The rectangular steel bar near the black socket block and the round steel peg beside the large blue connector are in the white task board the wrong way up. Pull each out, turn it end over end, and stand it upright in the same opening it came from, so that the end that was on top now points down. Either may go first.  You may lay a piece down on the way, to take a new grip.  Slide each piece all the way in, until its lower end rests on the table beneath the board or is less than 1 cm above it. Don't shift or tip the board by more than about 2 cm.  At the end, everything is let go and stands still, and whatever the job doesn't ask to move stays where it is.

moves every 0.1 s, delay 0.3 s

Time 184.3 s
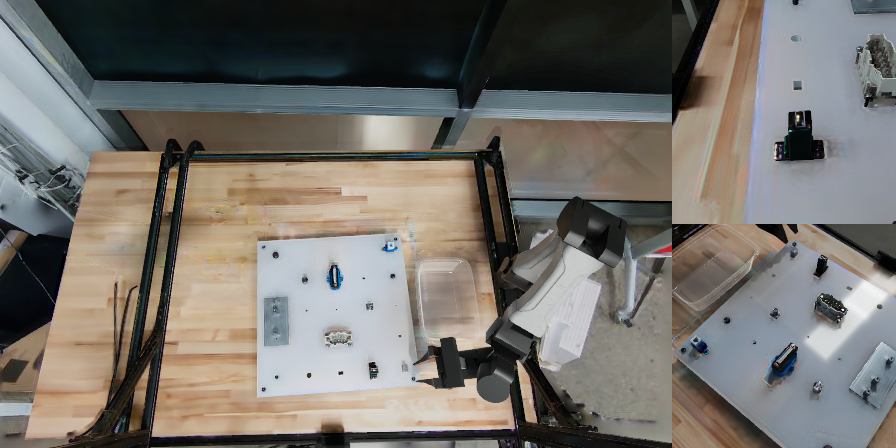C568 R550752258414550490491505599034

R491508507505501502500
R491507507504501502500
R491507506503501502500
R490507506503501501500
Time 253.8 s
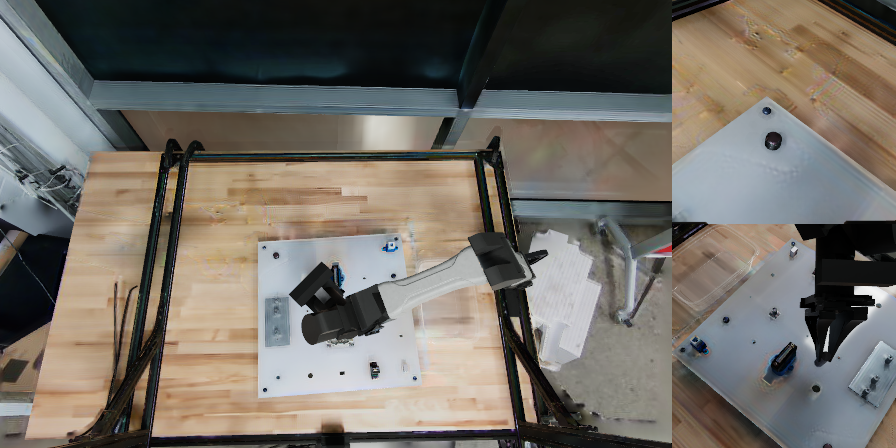C568 R488742308442549565569486571013

R495501509510506498490
R495499508509506499490
R495500506508506499490
R496502504507506500490
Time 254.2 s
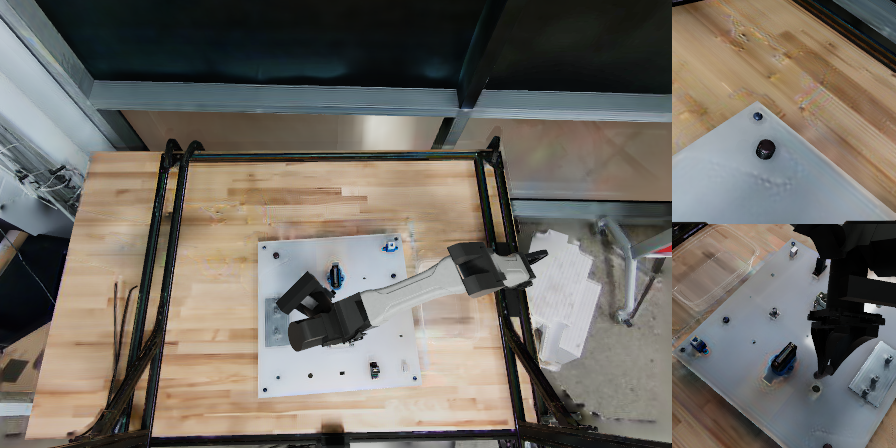C568 R485746311448545573569473567013

R495504503506507500490
R496502504505506501490
R496500504504505504490
R498497504503503504490
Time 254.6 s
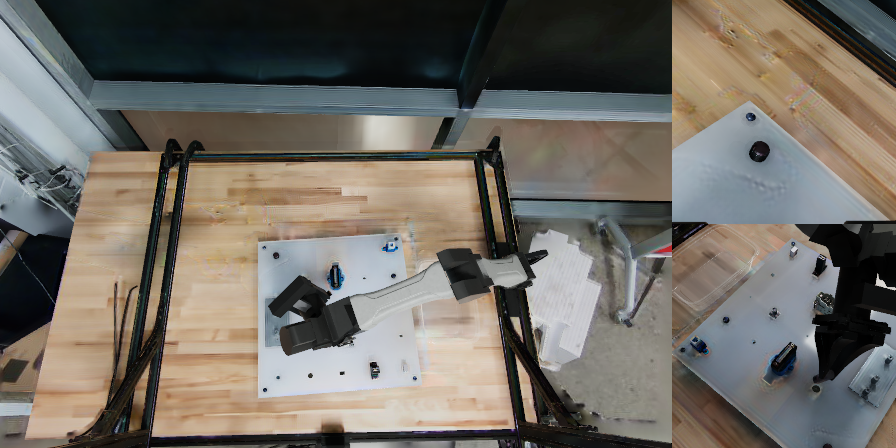C568 R484747311453544577570465562013

R499495504504503503490
R499495504504502503490
R499496505504502503490
R500498504503502502490
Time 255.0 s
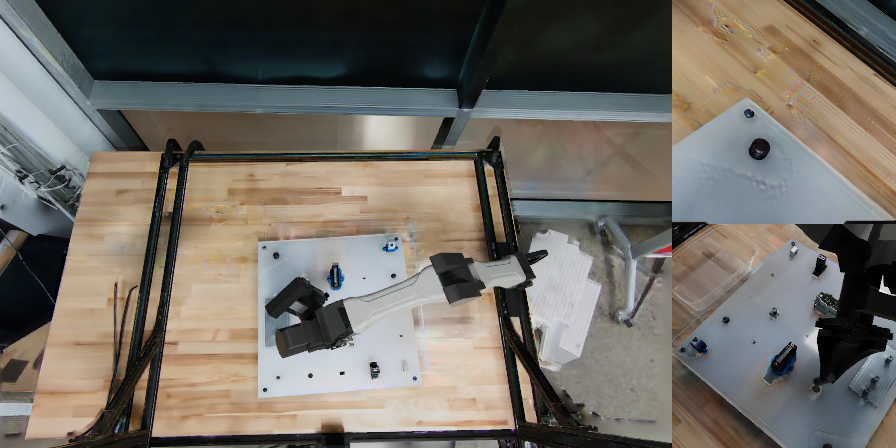C568 R483749311455543578571464560013

R502500503
R502501502
R501502501
R501502500
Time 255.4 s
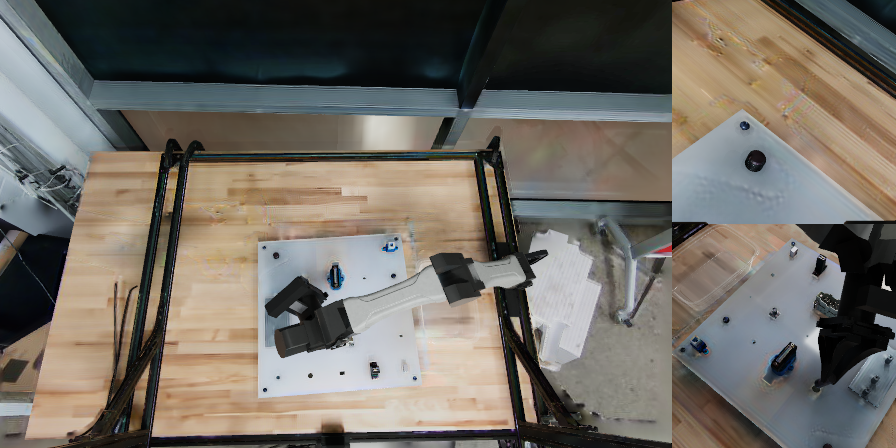C568 R483747312455540580573465558013

R501503500
R501503500
R501503500
R501503500
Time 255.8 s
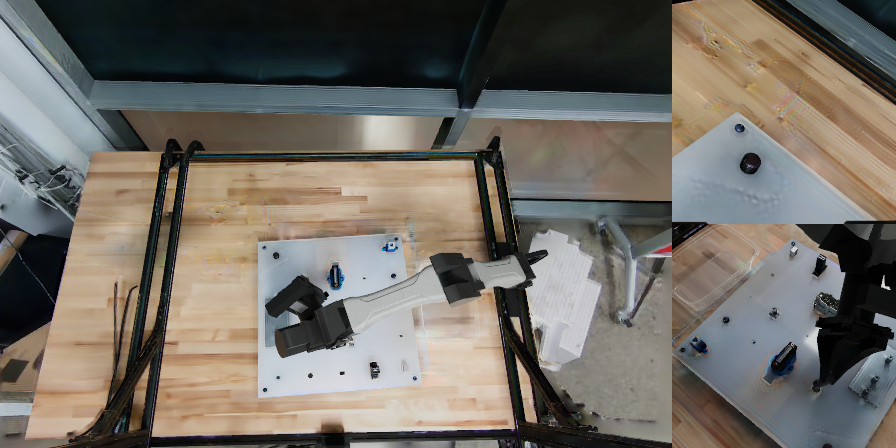C568 R483747313456539581574465557013

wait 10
R500503499500500499490
R500506499
R500507499501500498490
R500507499
R500506499
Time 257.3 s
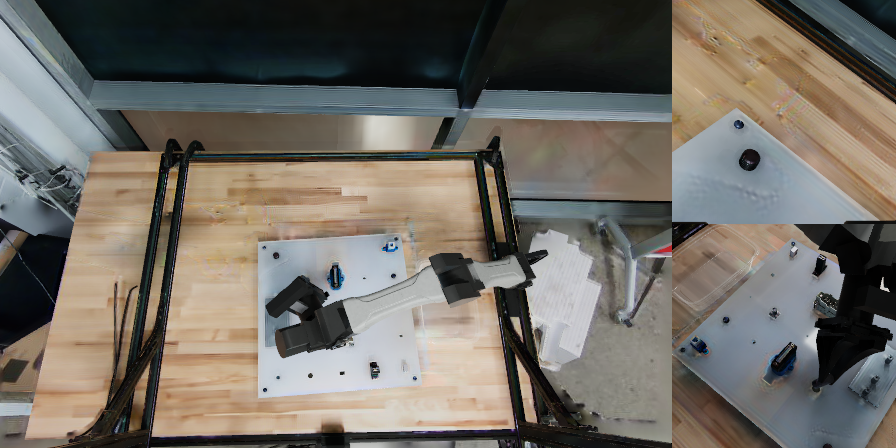C568 R483748313456539581574464557013

R499502499
R499503499500500499490
R499506499
R499506499
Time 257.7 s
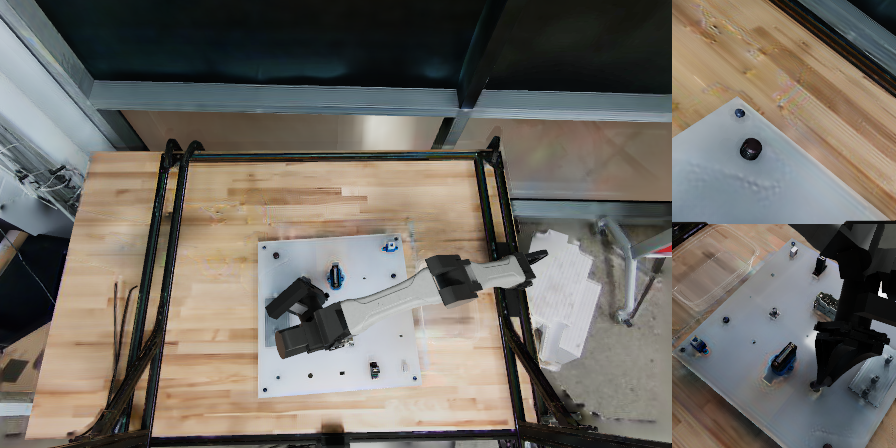C568 R484750313457539581573462557013

R499506499
R499506498
R499506498
R499506498
R499506498
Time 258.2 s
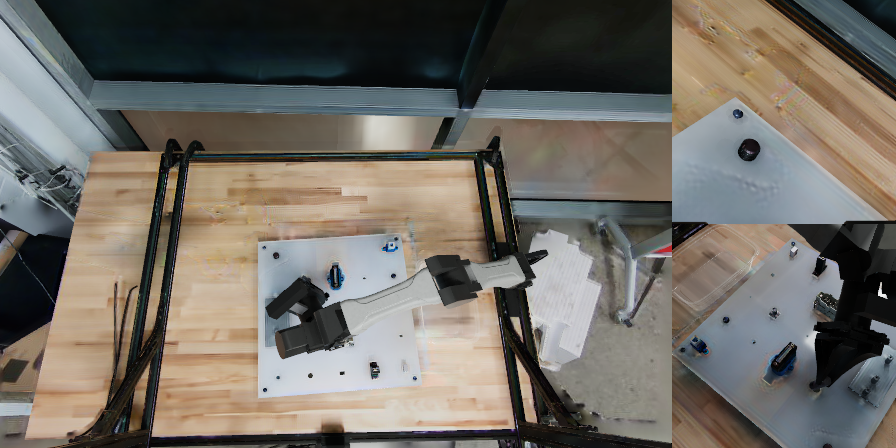C568 R484750313458539582573461556013

R499505498
R499505498
R499505497
R499505497
R499504497
R500504497
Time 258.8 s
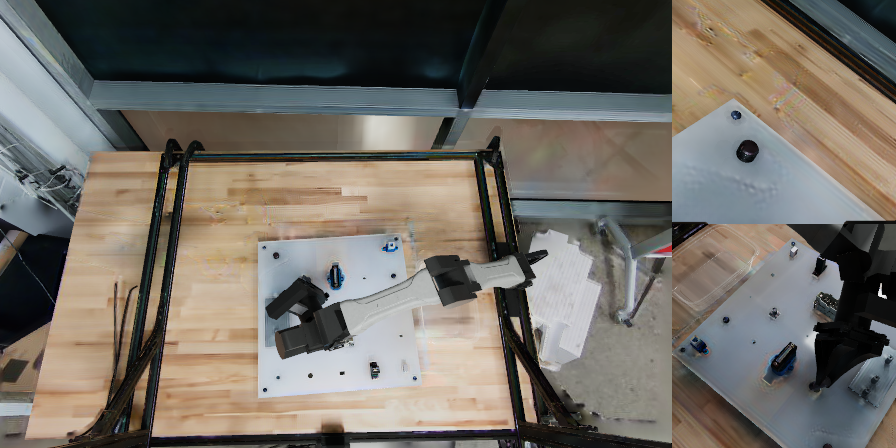C568 R484750313458538582573461556013

R500504497
R497503497498498499490
R494503497497497500490
R494503497497497499490
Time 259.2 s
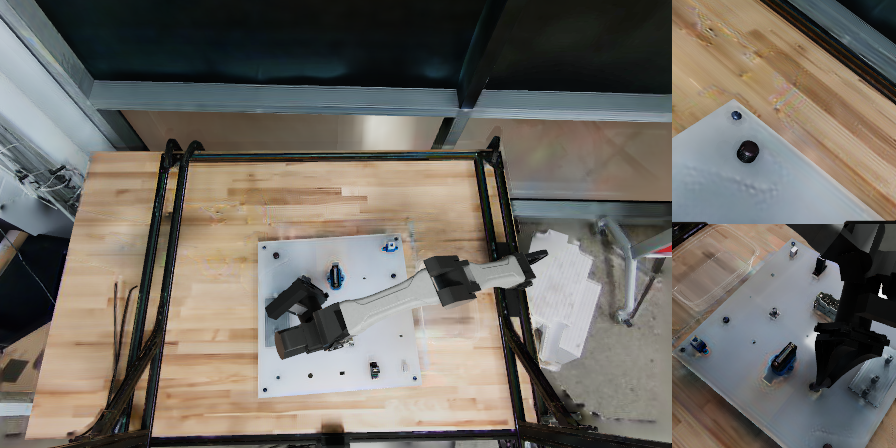C568 R484751314458538583573460555013

R498502500497501503490
R499501501496506510490
R501501501494510515490
R502501502493513520490
R503502503492515522490
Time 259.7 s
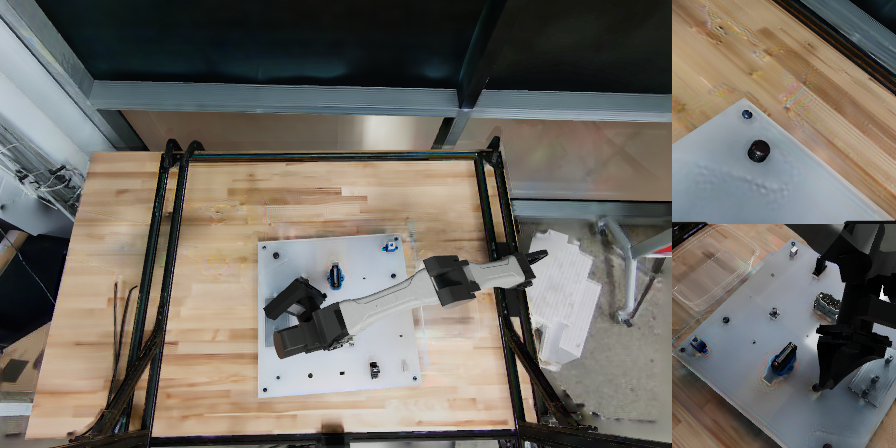C568 R482751313457539581573462557013

R504503503492515523490
R505504503492515523490
R506505504493515522490
R505506502495511517490
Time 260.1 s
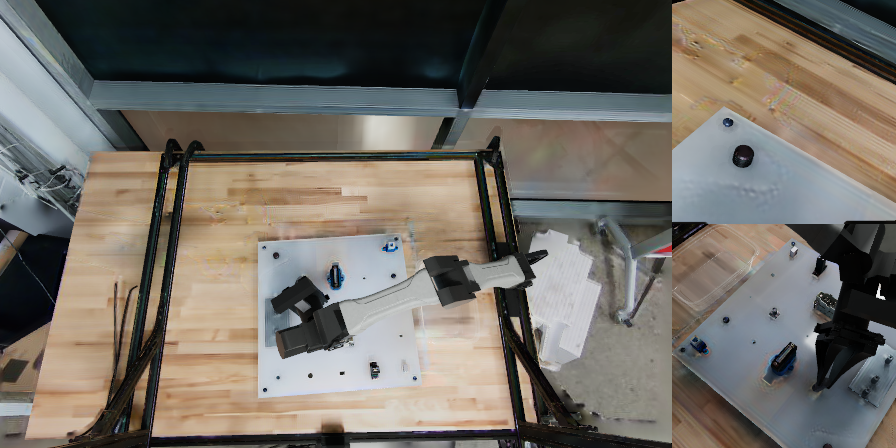C568 R484751314460537584584477550013

R502505501498507512490
R501500501501503507490
R501497501503502505490
R501496501504501504490
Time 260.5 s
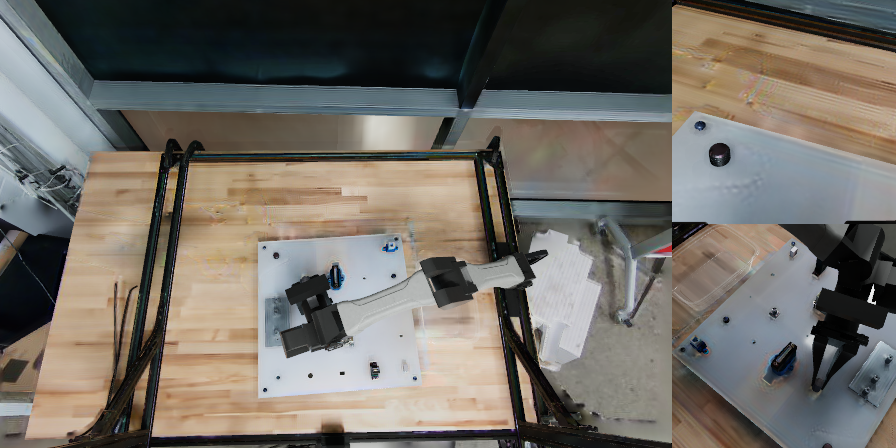C568 R486756314465537586592496539013

R501497501504501503490
R501497501504501502490
R501496501504500502490
R501496500503500501490
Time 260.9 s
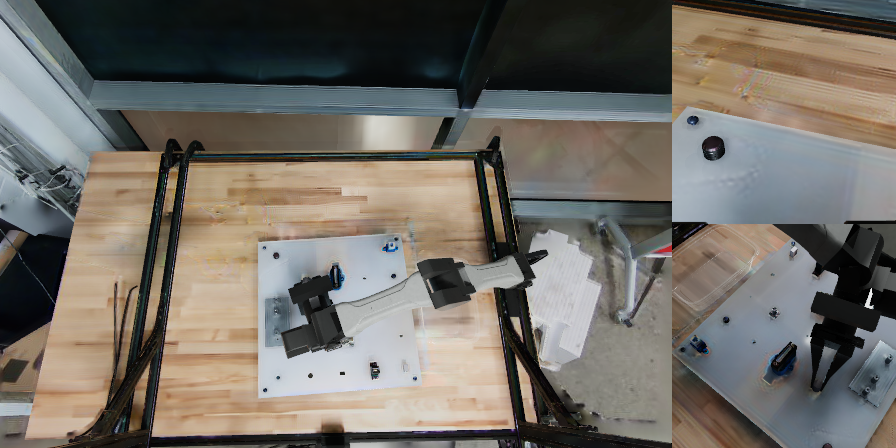C568 R486758314466536587593500536013

R501497501503500500490
R501497501503500501490
R501497501503500501490
R501497501
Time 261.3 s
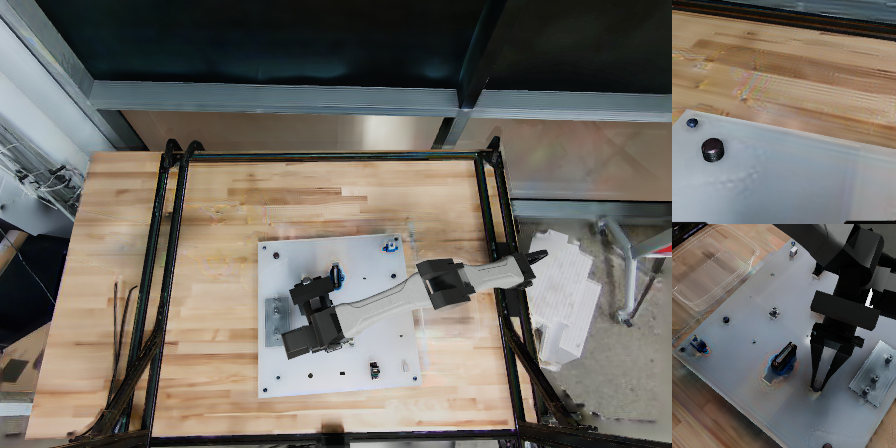C568 R486758314466535587593501536013

R501497501
R501497501
R501497501
R501497501
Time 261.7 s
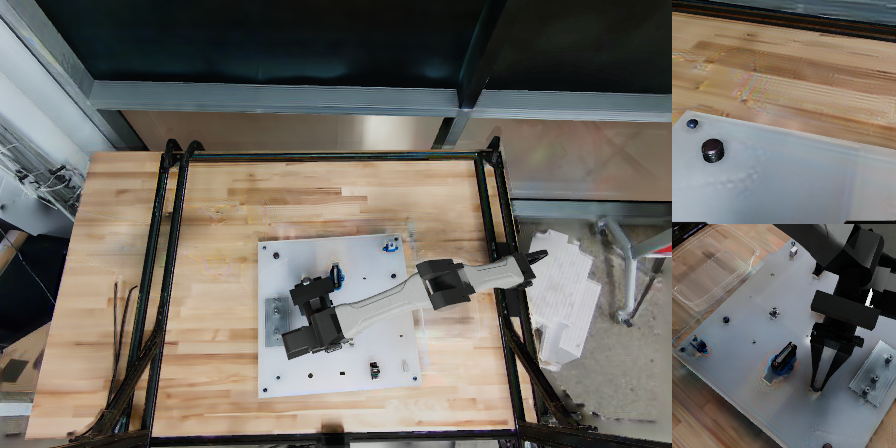C568 R486758314466534588593501536013

R501497501
R501497500
R501497500
R500497500
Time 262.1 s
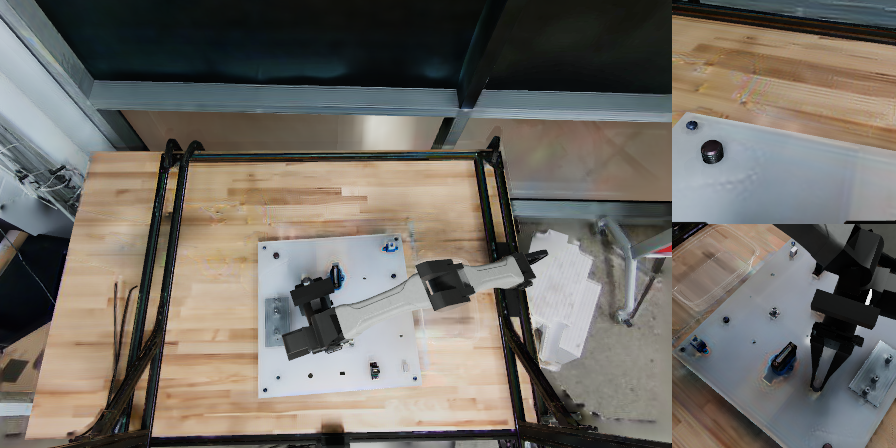C568 R486758314466533588593501536013

R500497500
R500497500
R500497500
R500497500
R500497500
R500497500
R500498500
R500498500
R500498500
R500498500
R500498500500499500525
R500498500500499500525
R500498501500500499523
R497498499496501502500
R495499498495501503500
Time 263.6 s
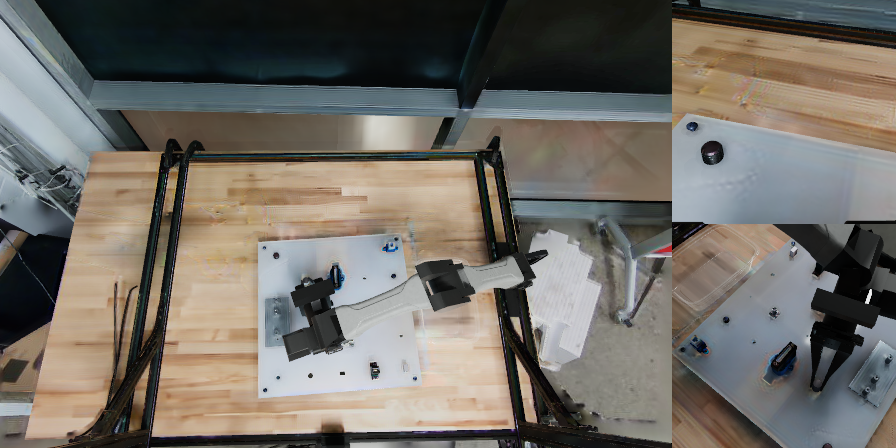C568 R486758314466532588593501536015

R495499498495501503500
R496498499496501503500
R497499499497501502500
R498498500
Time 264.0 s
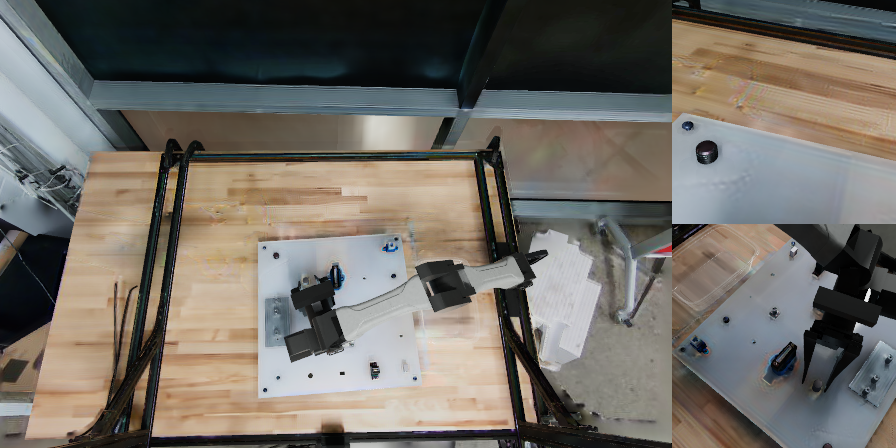C568 R487757315466531589593497537039

R497484500498500505500
R496470501499500507500
R497462501499500508500
R499456502500500508500
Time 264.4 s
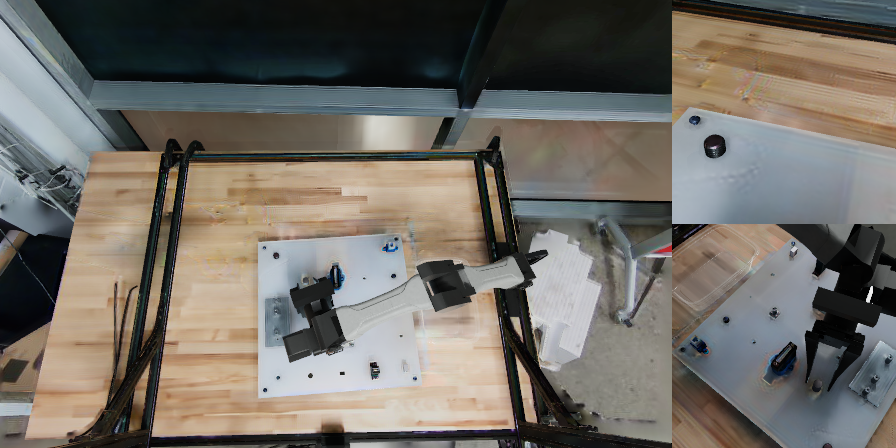C568 R486758313466534587593500537038

R500458502500500508500
R501463503501500507500
R502468504501500506500
R503471504501500505500
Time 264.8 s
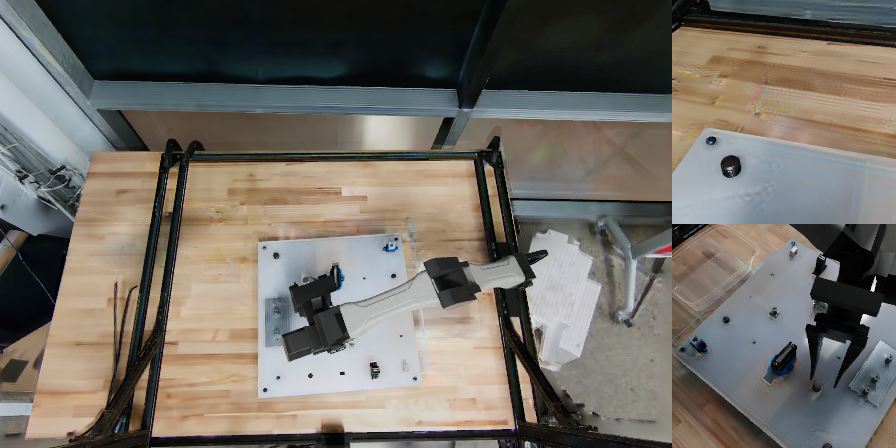C568 R485750312463535586593508537038

R512480494498496497500
R519487484494491490500
R524492479491489486500
R524494475491488485500
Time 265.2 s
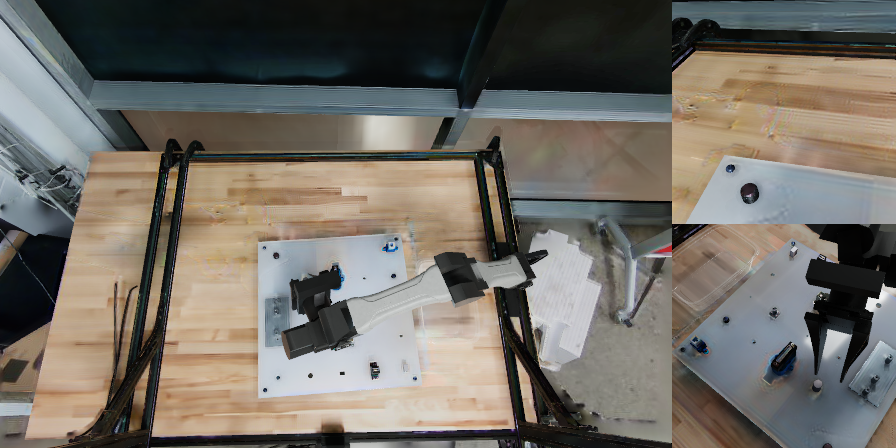C568 R484743312460535585592516536038

R522497475492488486500
R516499483496491490500
R515500488498493490500
R515499491499494491500
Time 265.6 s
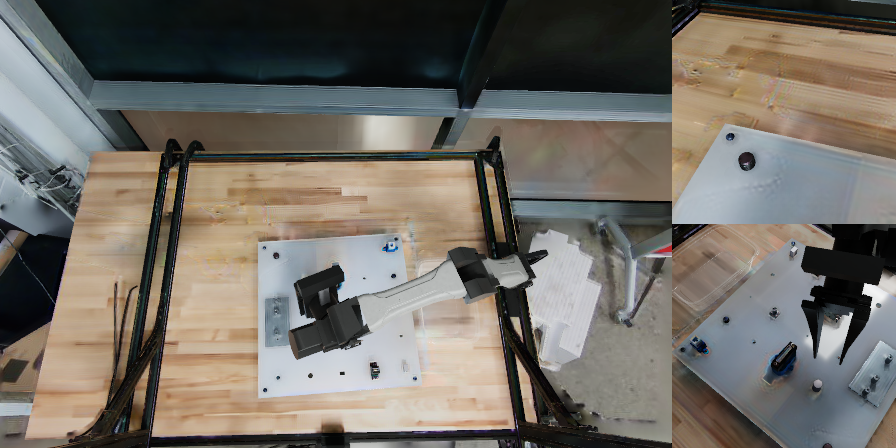C568 R489740306458548577590511542038

R513496490498494493500
R511493489498494495500
R511491490499495495500
R511490491499495495500
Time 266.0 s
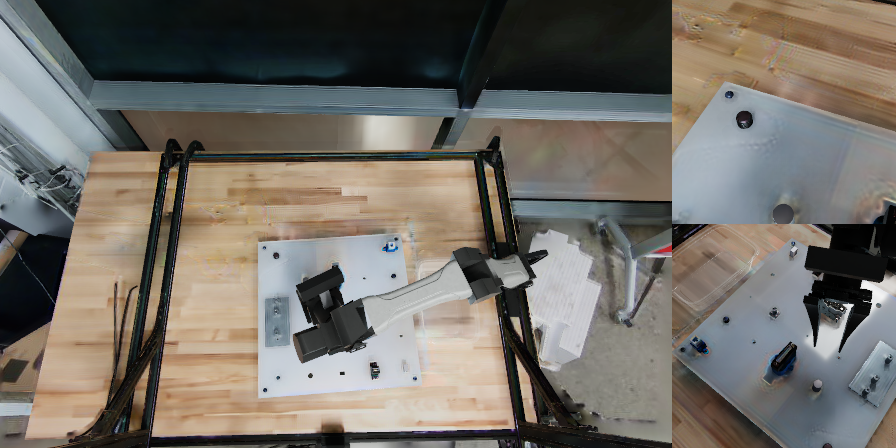C568 R492742302459557571588505547038

R508489491499495496500
R505487491499495498500
R503487494500496500500
R502487496501497501500
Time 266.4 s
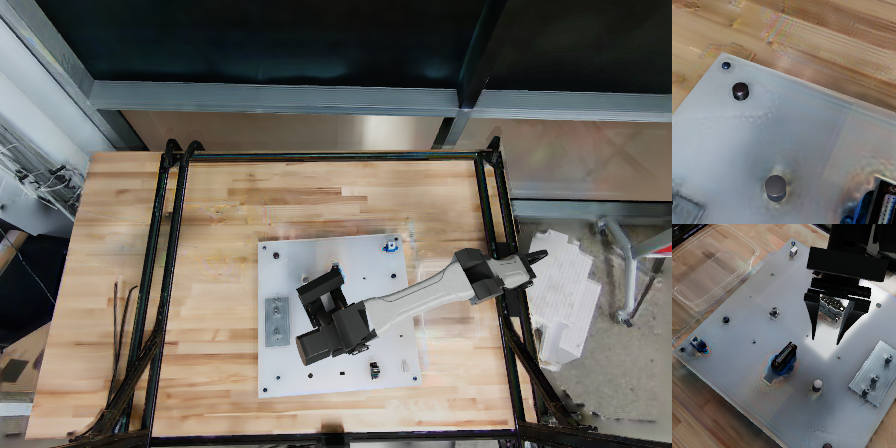C568 R495744300461562568587501550038

R502486498502497501500
R502486499502498502500
R502486499502498502500
R502486499503498502500
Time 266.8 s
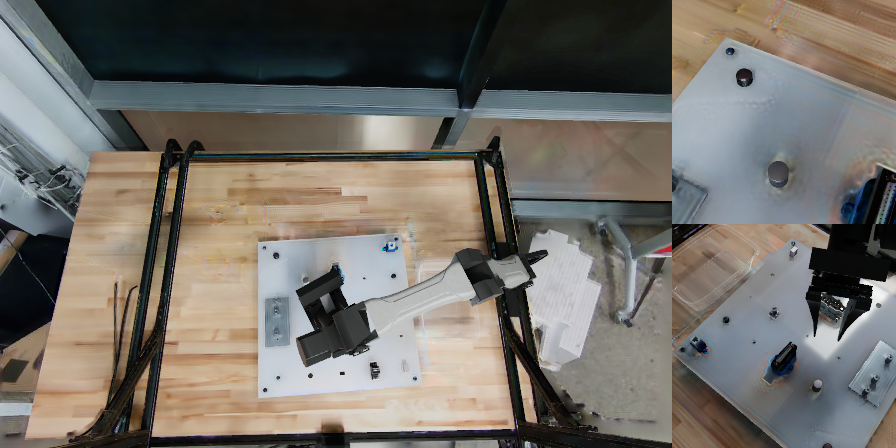C568 R496744298461564566586500551038

R501488500503498501500
R501492502503499501500
R500497503
R500499503
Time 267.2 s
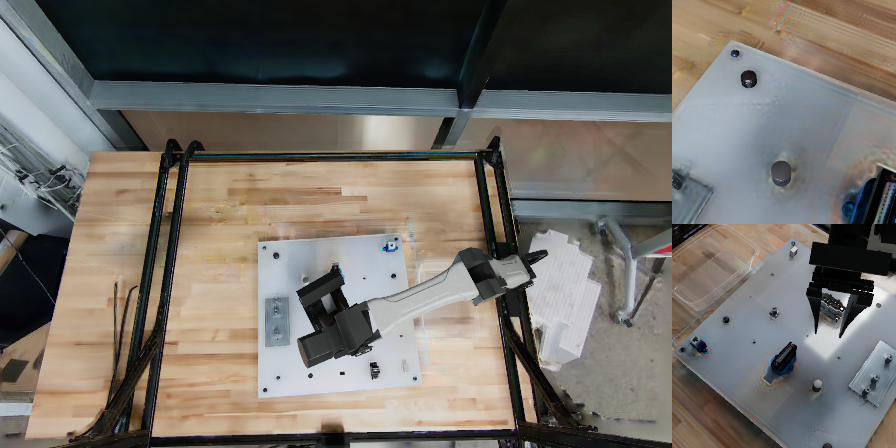C568 R496742297459564565585501552038

R500500502
hold
hold
hold
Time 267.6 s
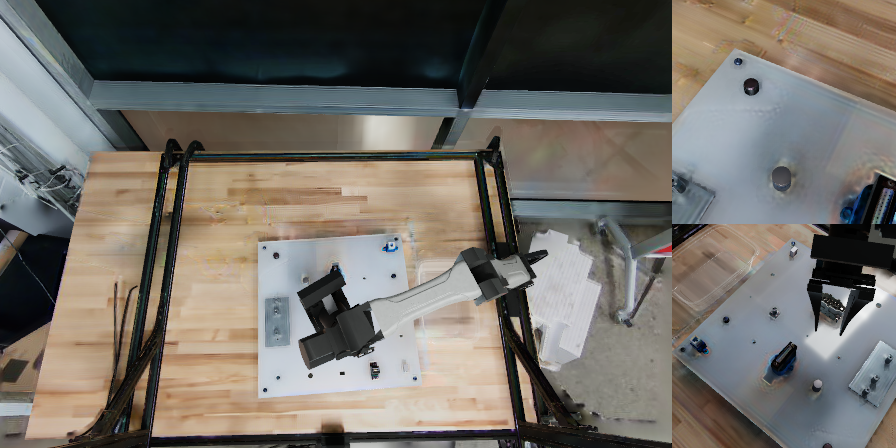C568 R496740298458563566585500553038

hold
hold
hold
hold
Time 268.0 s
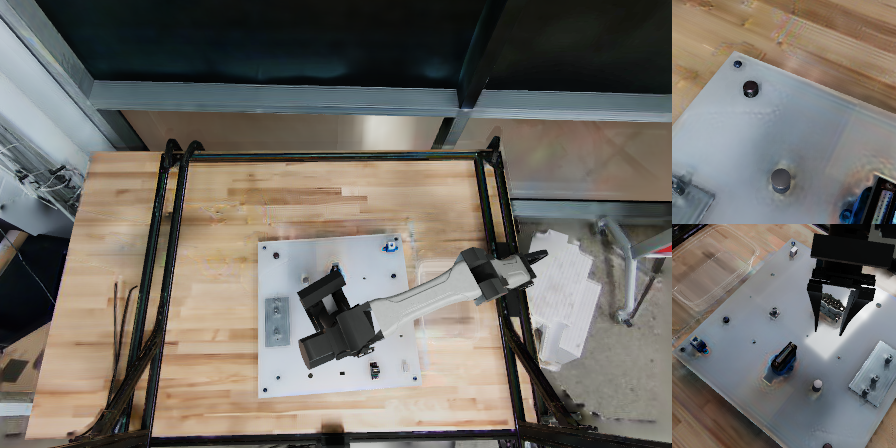C568 R496740298458562566585500553038

hold
hold
hold
hold
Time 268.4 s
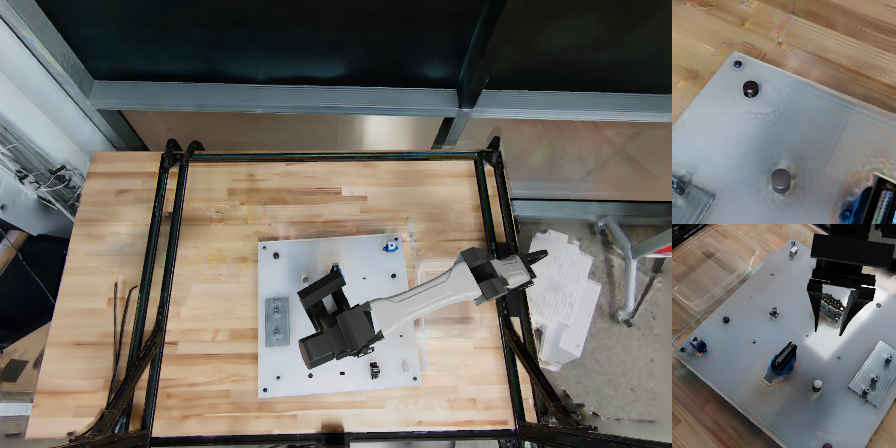C568 R496740298458562566585500553038

hold
hold
hold
hold
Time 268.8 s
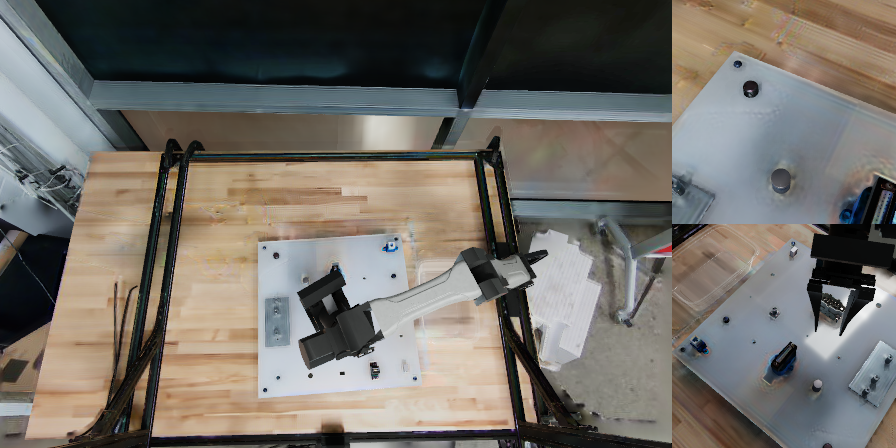C568 R496740298458562566585500553038

done
